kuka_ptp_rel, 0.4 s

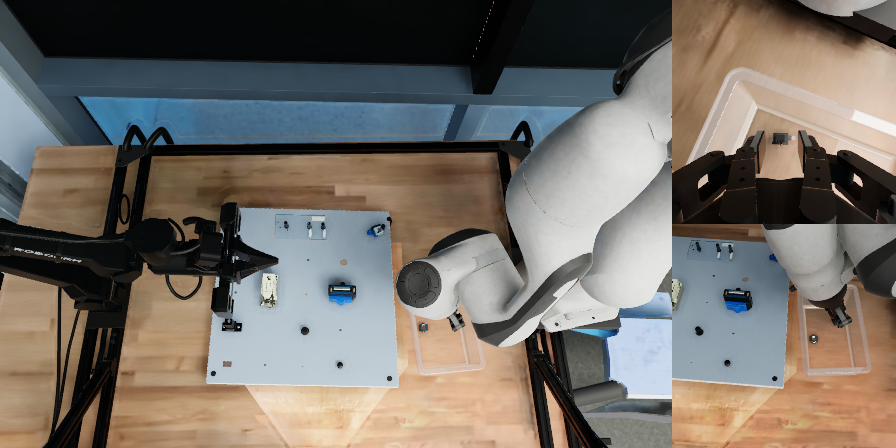R joints -23 1 34 -171 -12 150 131, 211 33 52, -33 -16 -93, -45 89 0, 30. Camera 449 299 1080, -1 -39 -92, -100 0 1

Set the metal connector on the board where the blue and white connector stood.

PTP_REL {A1 -0.25, A2 4.30, A3 -2.37, A4 1.05, A5 -7.64, A6 1.87, A7 5.94}
